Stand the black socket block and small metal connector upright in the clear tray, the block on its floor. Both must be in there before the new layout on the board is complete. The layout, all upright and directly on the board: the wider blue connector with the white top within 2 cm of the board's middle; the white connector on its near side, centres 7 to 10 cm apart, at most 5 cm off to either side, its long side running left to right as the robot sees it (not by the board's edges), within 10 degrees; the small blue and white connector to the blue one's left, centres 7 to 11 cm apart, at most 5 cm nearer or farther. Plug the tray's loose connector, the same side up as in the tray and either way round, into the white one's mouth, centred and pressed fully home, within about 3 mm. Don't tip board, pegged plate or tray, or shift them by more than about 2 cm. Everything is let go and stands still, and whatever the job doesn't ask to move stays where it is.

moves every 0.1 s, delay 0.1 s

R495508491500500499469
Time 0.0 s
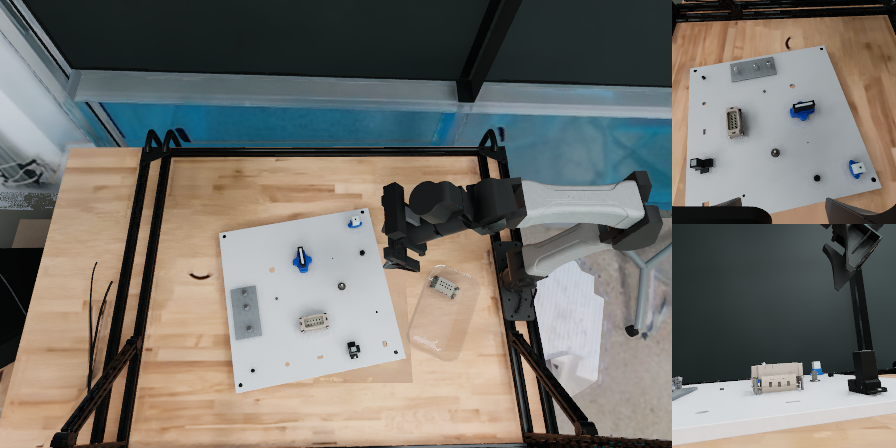C567 R528714327428569499501503600074

R491516482500500499469
R484522465500498496483
R479529451500496493505
R486549444502494482500
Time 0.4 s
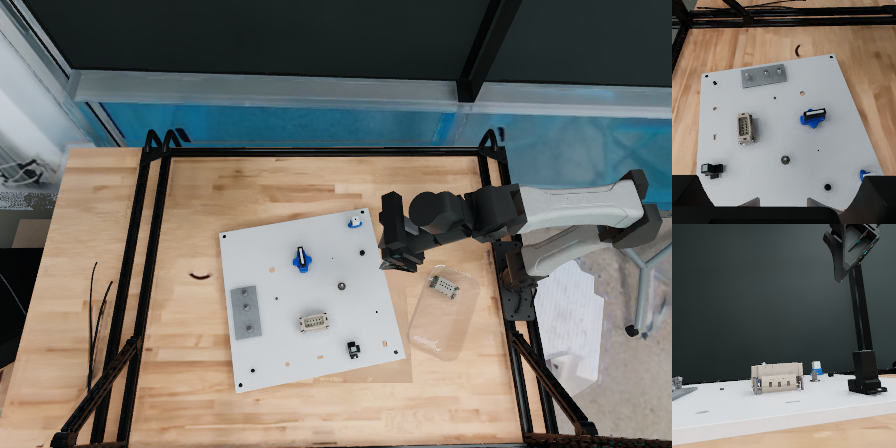C567 R525714320427568496497503600043

R494558443503493475500
R496558443504492475500
R499558443505491475500
R502552453505494479500
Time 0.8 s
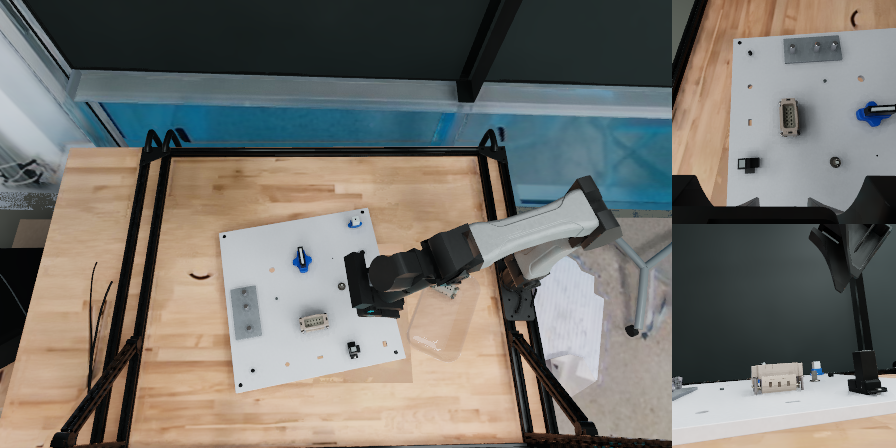C567 R519728299442580488485504599043

R502545461506496483500
R505536475505498487500
R504530483503499490500
R507524494503500492500
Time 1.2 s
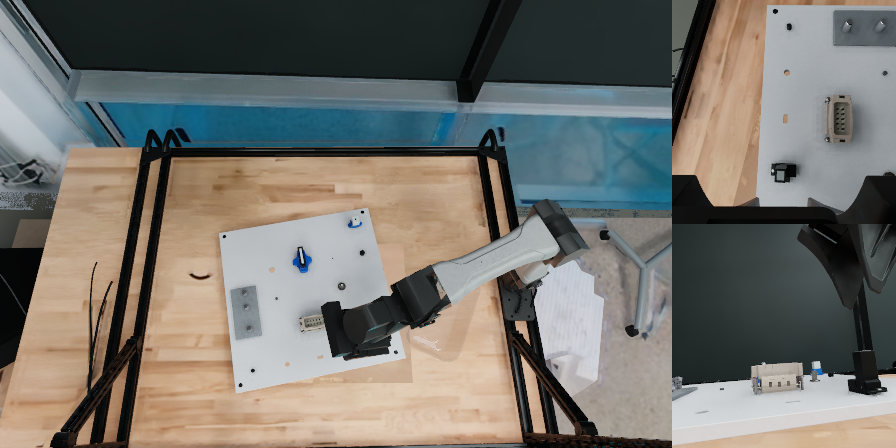C567 R516739285453587485477504597043

R507519499503501493500
R507516500503501494500
R507515500503501494500
R507515500503501494500
R507515500503501494500
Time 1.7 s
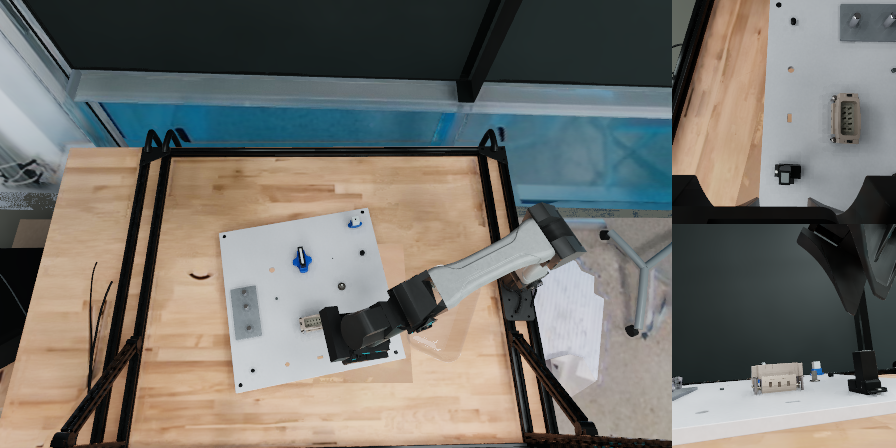C567 R516740284454588485477504597043

R507514501503501495500
R506510502502501496500
R504505503502501498500
R503503503
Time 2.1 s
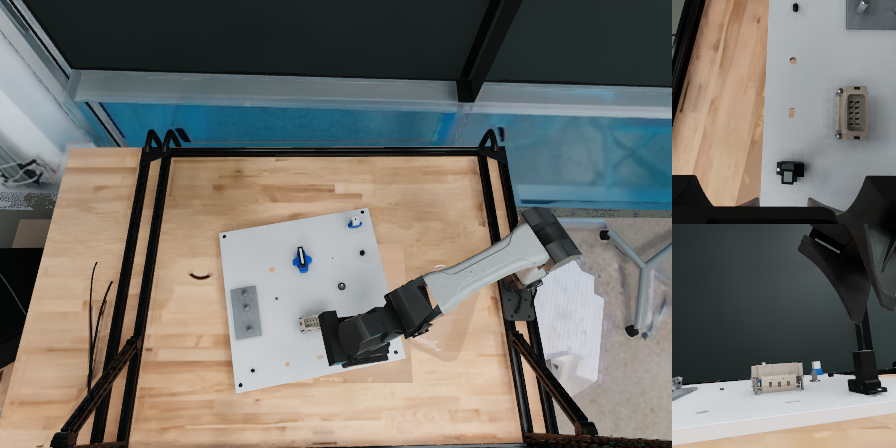C567 R518743283457590487478504597043

R502502503
R501502501
R501502501
R501502500
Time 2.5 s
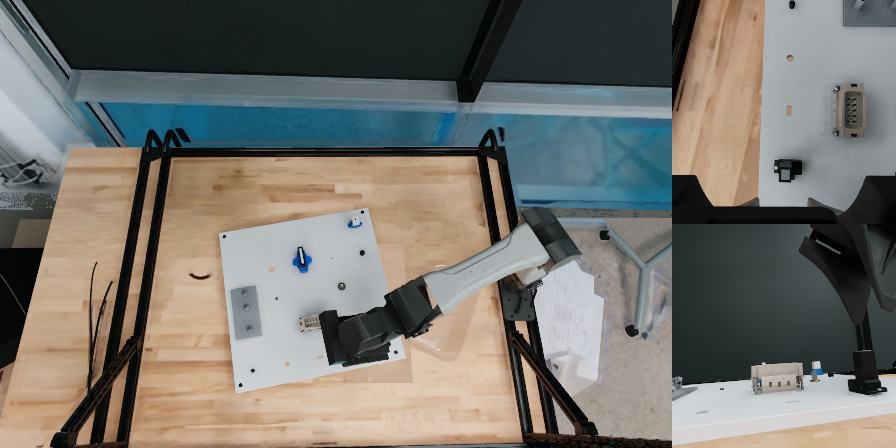C567 R518743284458590488479503598043

R501502500
R501502500
R501502500
R501502500
R501502500
R501502500
hold
R496511501501501497500
R492519501502503494500
R486527499502503493500
R481526497502503495500
R483517496501501498500
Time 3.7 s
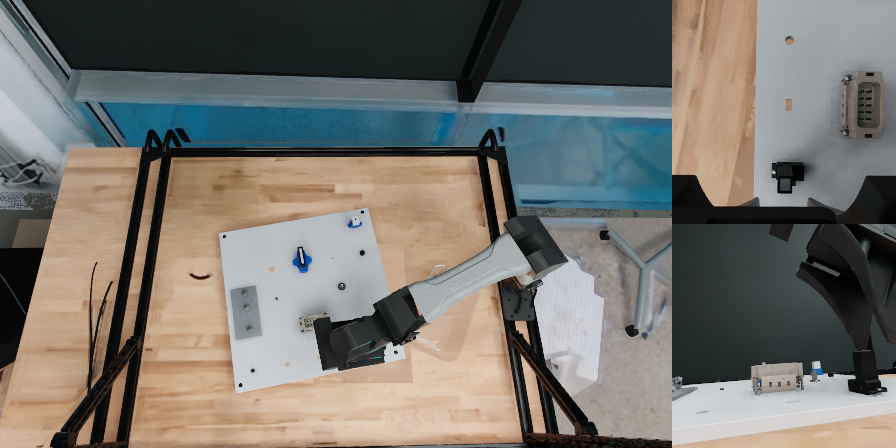C567 R518753284466594492480501598043

R487510496500499500500
R489500498
R487493498498500503500
R487491498498500504500
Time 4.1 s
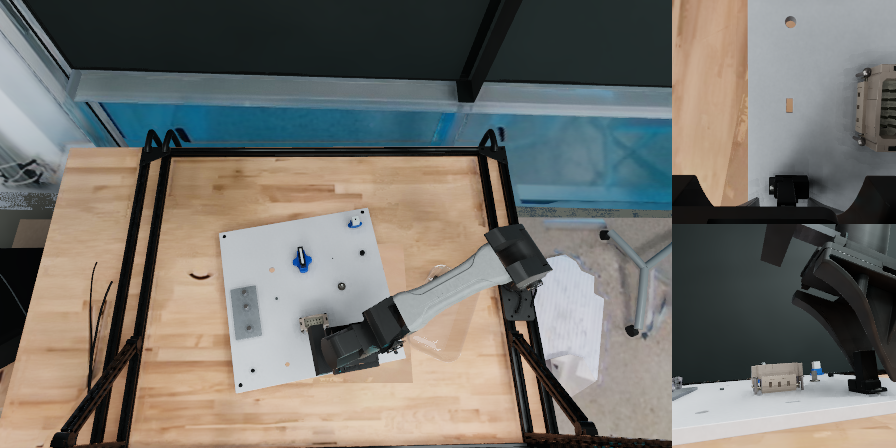C567 R517759283470595494480500598043

R487491498498500504500
R488491498498500504500
R487491498498500504500
R489492498498500503500
R492494498
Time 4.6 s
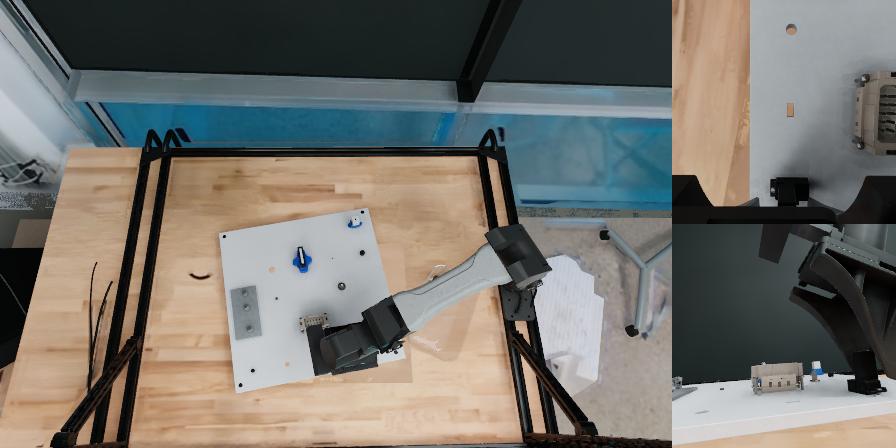C567 R516758283469595493480500598043

R496498500
hold
hold
hold
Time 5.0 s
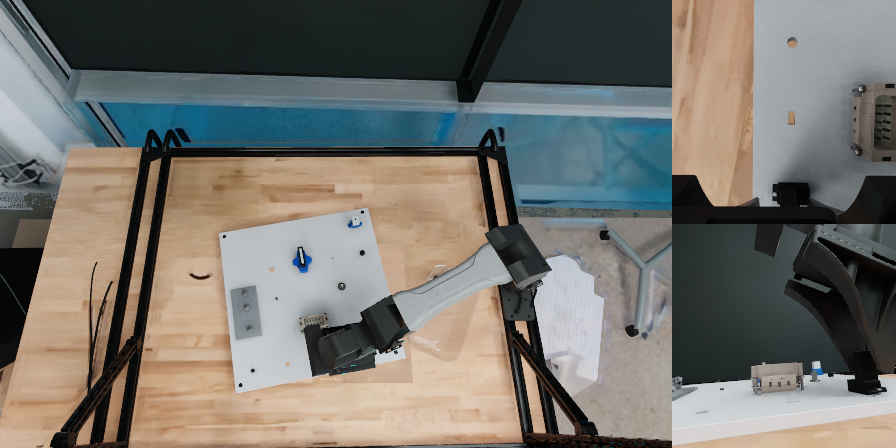C567 R515757282467594493480501598043

hold
hold
hold
hold
R500500499500499500460
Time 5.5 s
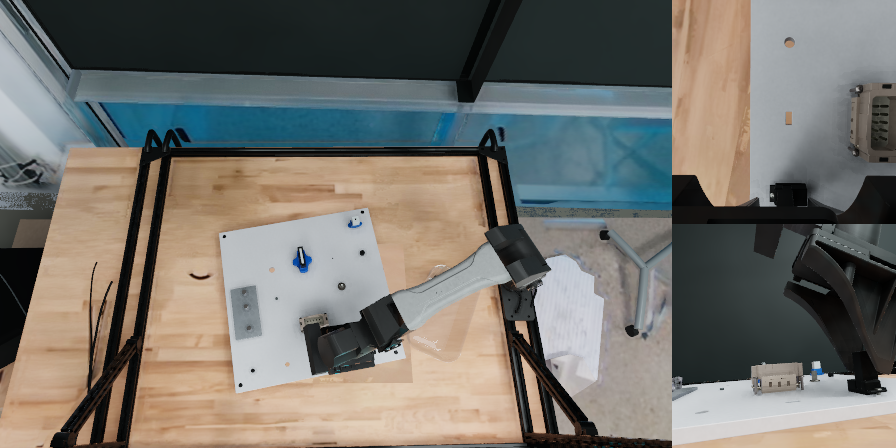C567 R514757283467594493480501598043

R500500499500499500460
R500500499500500500471
R500500499500500500492
hold
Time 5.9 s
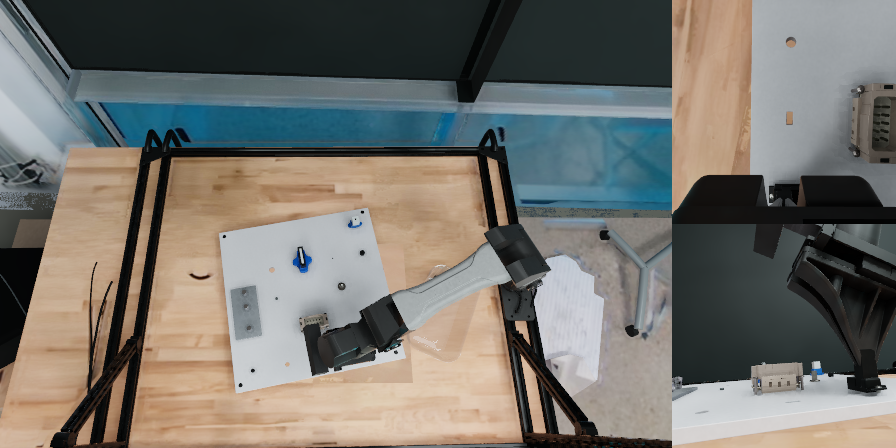C567 R514757283468594492479501598001

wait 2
R501486500498500504499
R502472501497501507499
R514451504497501508499
R526431508497502509499
R553439518499502505499
R577460527502502499499
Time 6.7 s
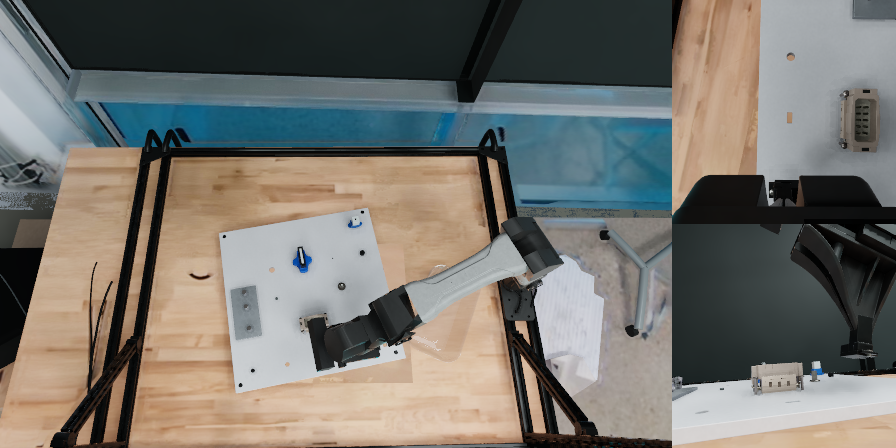C567 R516742283458590488479503598001

R598493533505502492499
R603514533507502488499
R591526528505502491499
R577529523502503497500
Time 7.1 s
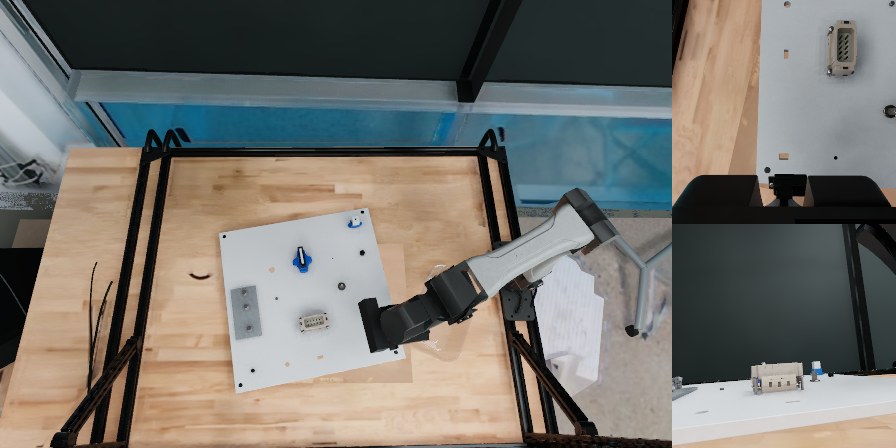C567 R541740290463592490478502598007

R552541516502503499491
R530551509501503500491
R509547503500504502491
R500539499500503504491
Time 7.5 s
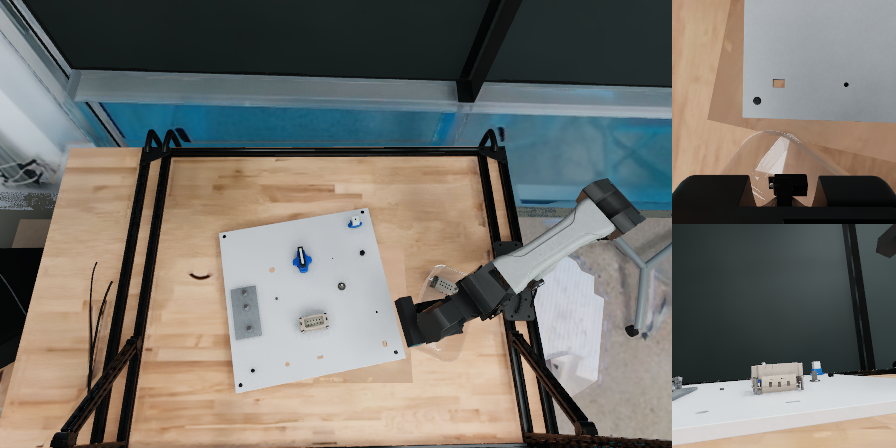C567 R560754296470595493478500598010

R497524497499502504491
R497516497498501503491
R500510499
R503508501
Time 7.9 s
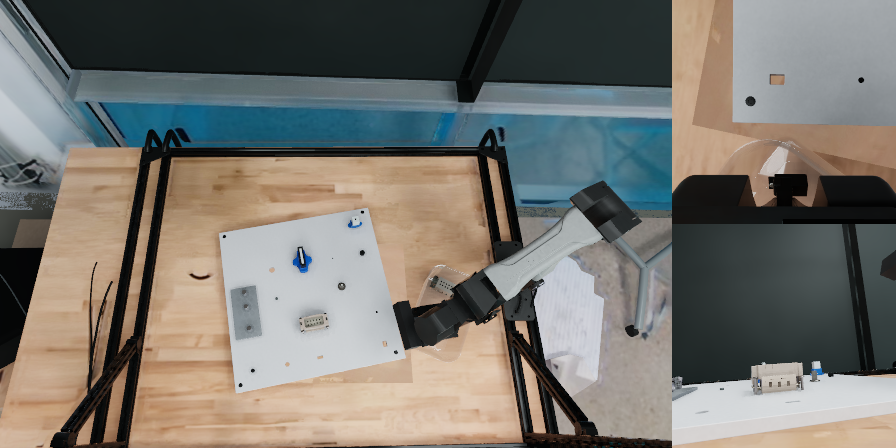C567 R558761295468594492479501598010

R506507502
R507507503
R508507504
R507506504
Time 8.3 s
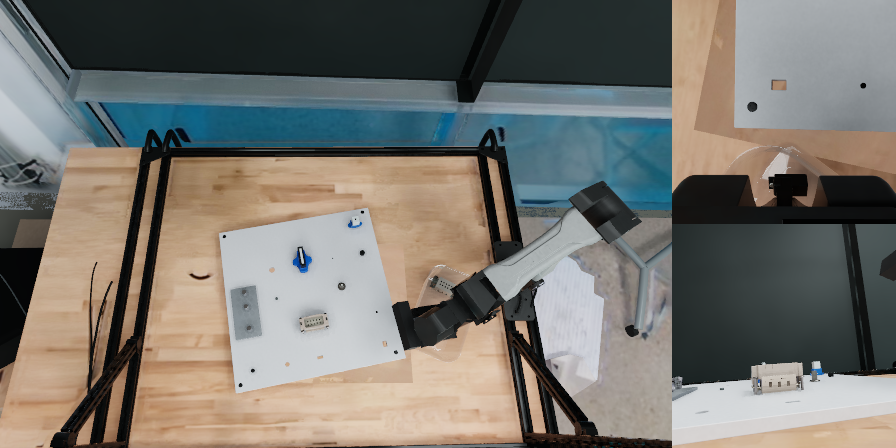C567 R558762295467594492479501598010

R504502502
hold
R500498499
R500498499
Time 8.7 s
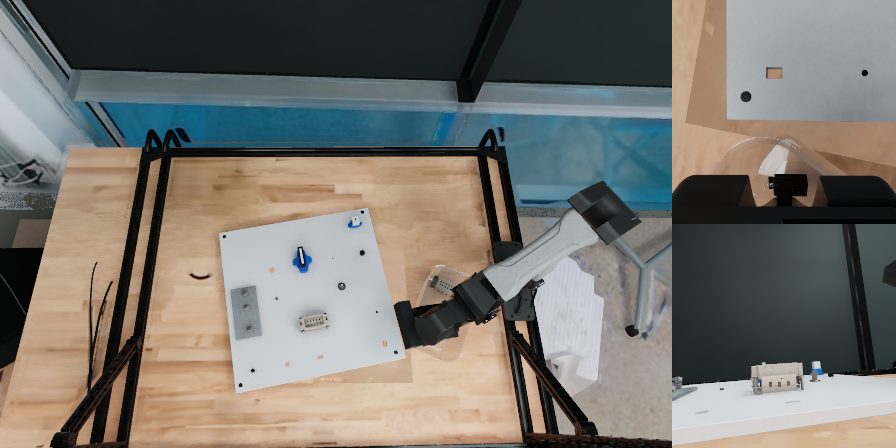C567 R560763296469595493480501598010

hold
hold
hold
R499498499
hold
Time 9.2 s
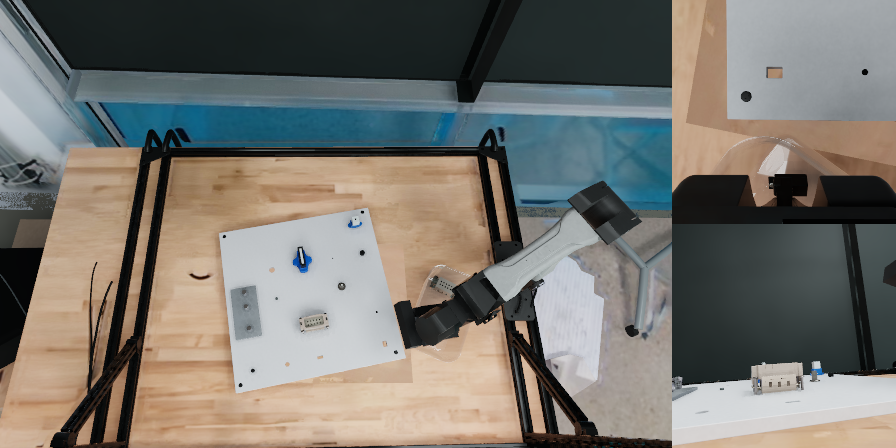C567 R560763295469595493480501598010

hold
hold
R499499500500500500528
R499498500500500500528
R499482500500500501525
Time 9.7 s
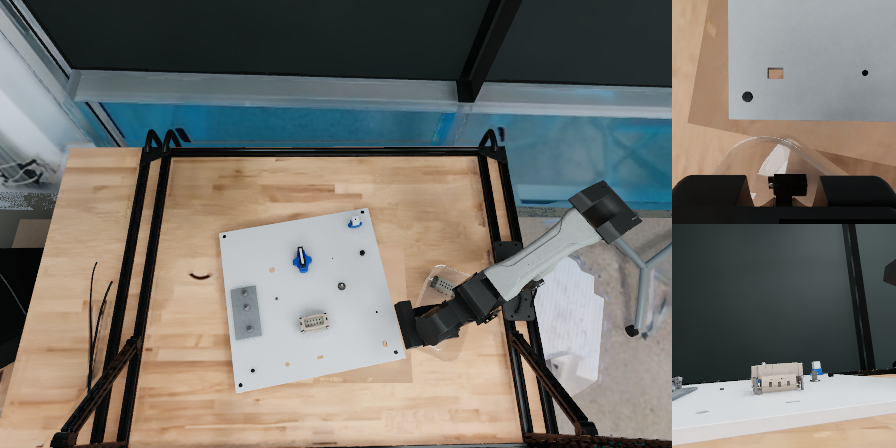C567 R560763295468595492480501598023

R498466500500500502500
R494444503499497502500
R489430506499495501500
R463446520501488502500
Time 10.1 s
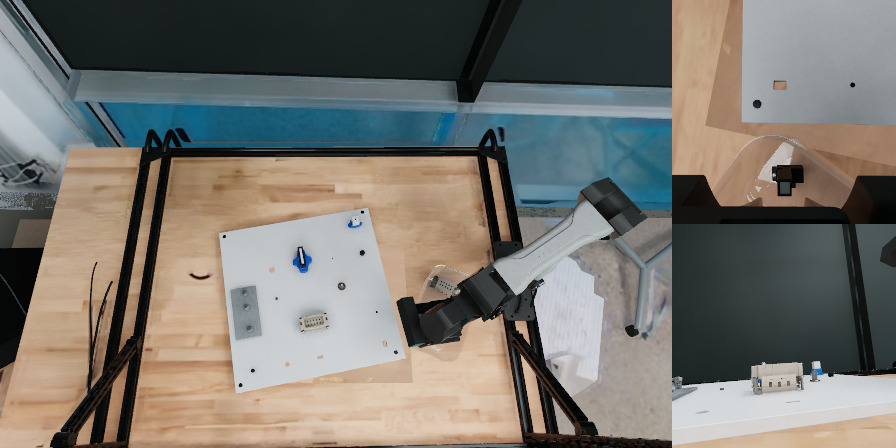C567 R558752294464593490479503598037

R442469533504482503500
R433496545507474501500
R432512545509466500500
R430513540506462503500
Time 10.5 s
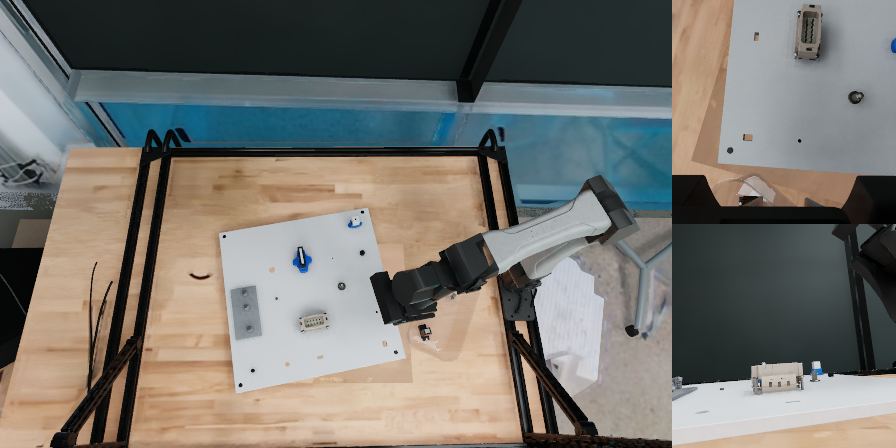C567 R539741306459591489471498596037

R424508536504461507500
R434506530501465505500
R448507526500470502500
R465509517500478500500
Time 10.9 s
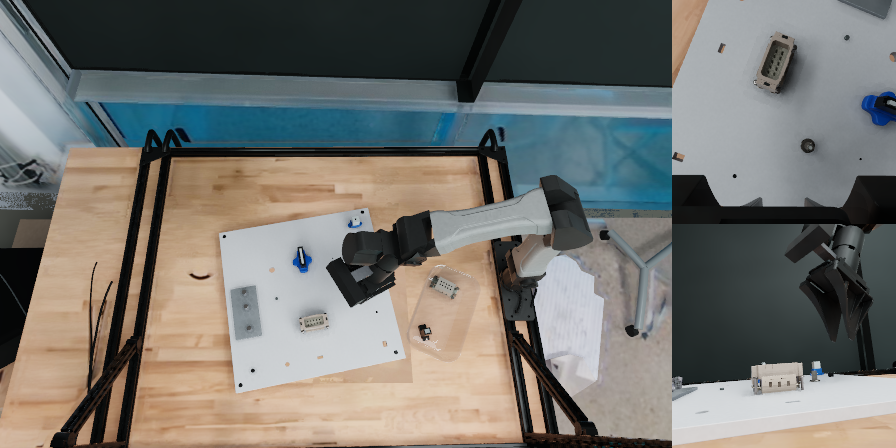C567 R519745320462591483446493584037

R478510512500484499500
R491510505499489497500
R497508502499493496500
R499506502498495496500
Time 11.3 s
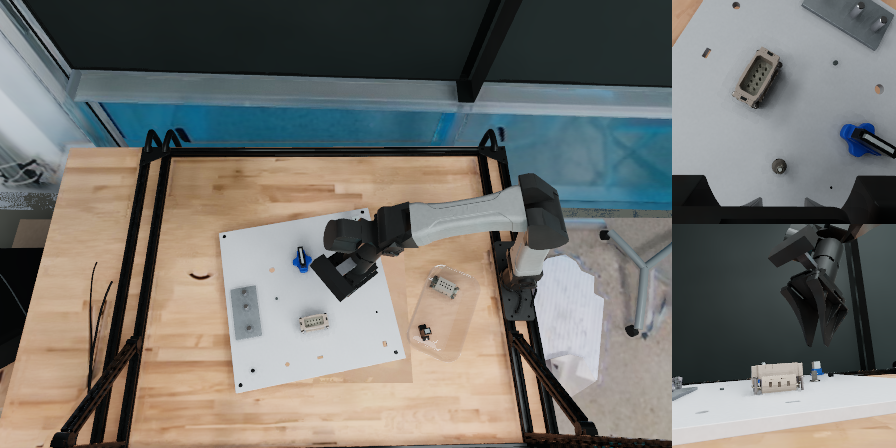C567 R511746323462590480435490576037

R500506502498497496500
R500507502498497496500
R501507502498497496500
R501506502498498496500
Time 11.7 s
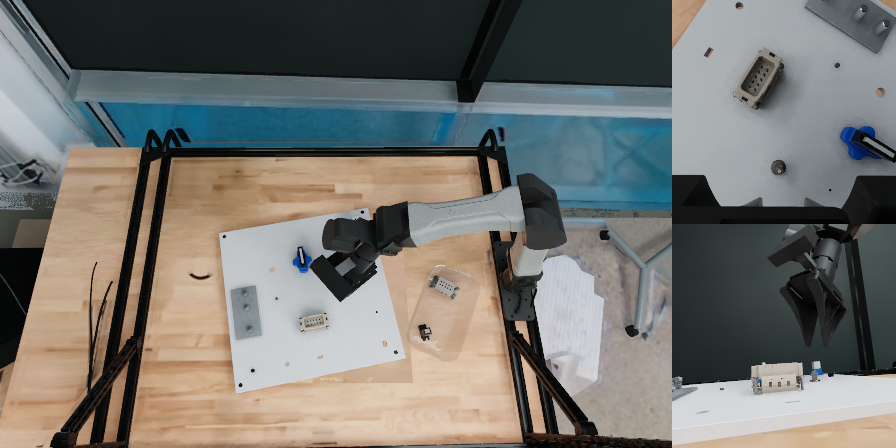C567 R511747324463590478434491574037

R502504501499499497500
hold
hold
hold
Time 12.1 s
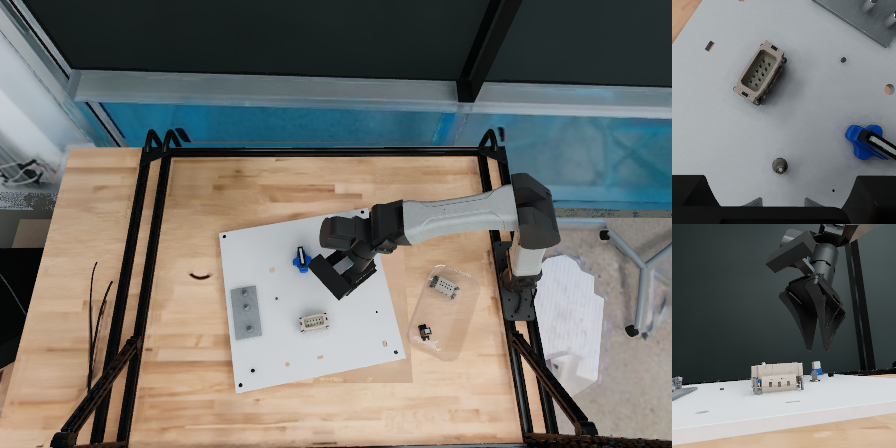C567 R511748324466591477433494574037

hold
hold
R496508495500499497500
R494517491500497494500
R492527489500497492500
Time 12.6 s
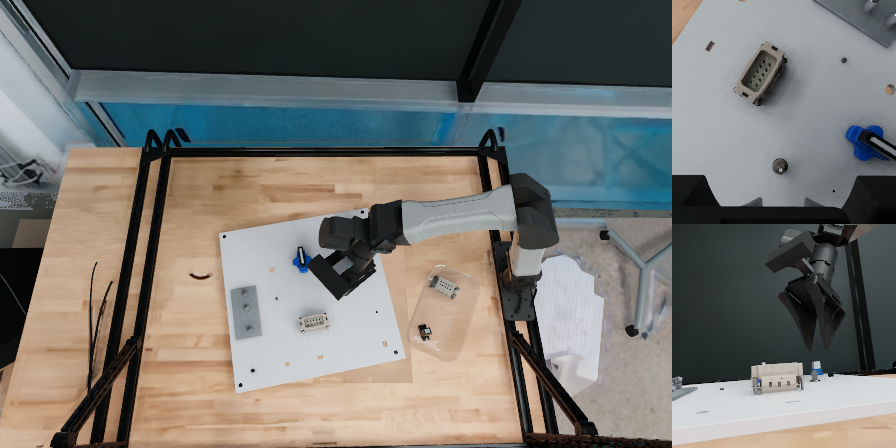C567 R510748324467591477433494574037

R494533488500497491500
R498529489500497493500
R499523490500498495500
R499512493
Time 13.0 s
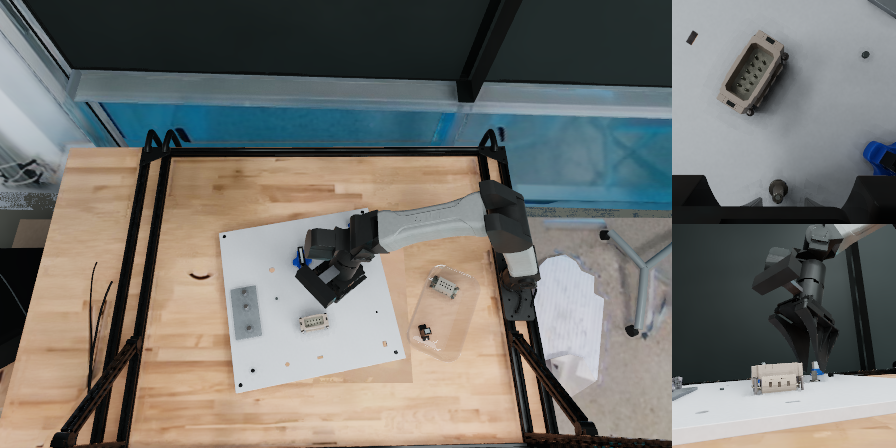C567 R509759322477594476431501573037

R498505495
R497501495
R497500495
R497500495
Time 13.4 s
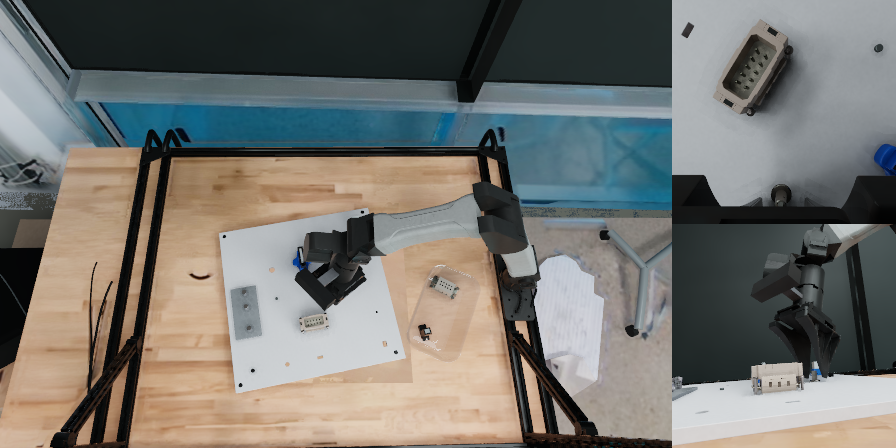C567 R509760322478594476431502573037

R497500495
R497500495
R497500496
R497500498
R497500500
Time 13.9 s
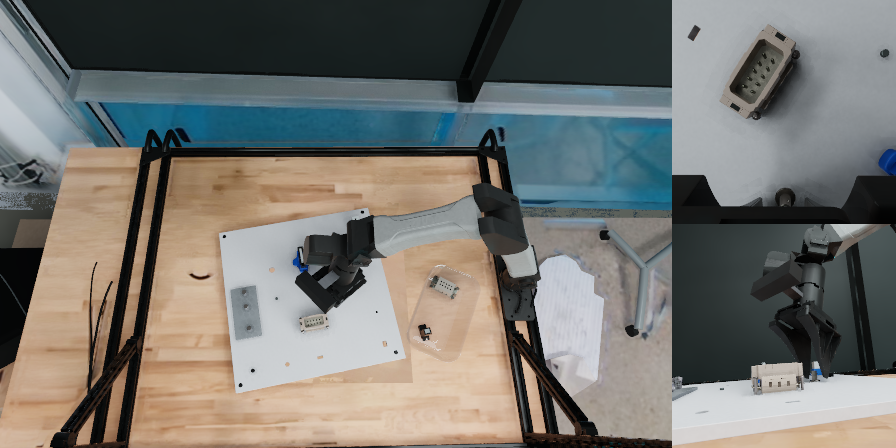C567 R509760321478594476430502572037

R497500501
R498500501
hold
hold
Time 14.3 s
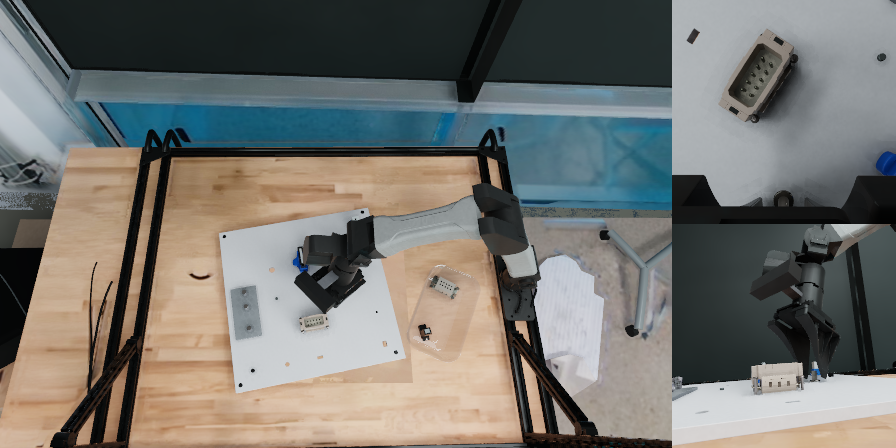C567 R508760321477594476430501572037

hold
hold
R500500501500500500463
R500500501500500500463
R500500501500500500477
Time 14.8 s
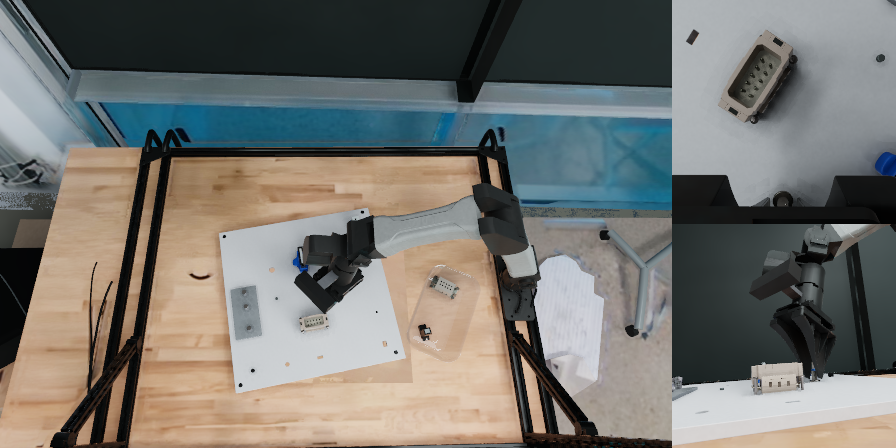C567 R508760321477594476430501572018

R501500501501500500488
R501500501500500500488
R501500501500500500488
R502487501500500503490
R504473500500500507490
R515453499501501508490
R526433498501501509490
R552439494501501505490
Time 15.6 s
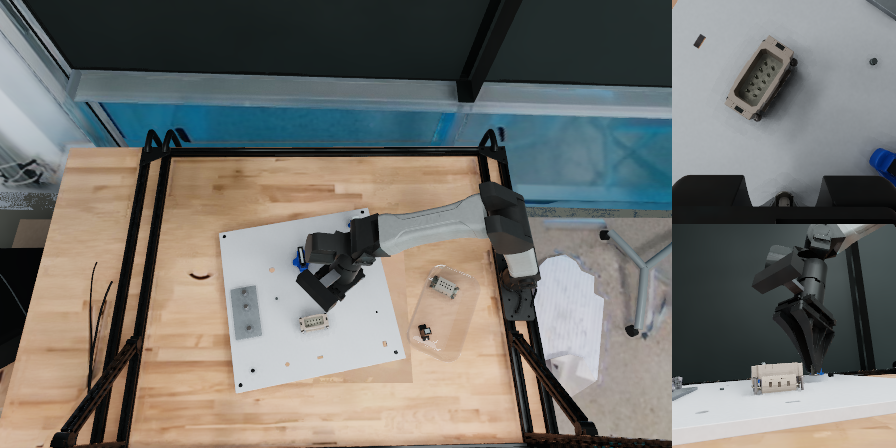C567 R508755321473593476430498572013

R578459490502502499490
R598490486503502492490
R602509486503502489490
R601516489503503488490
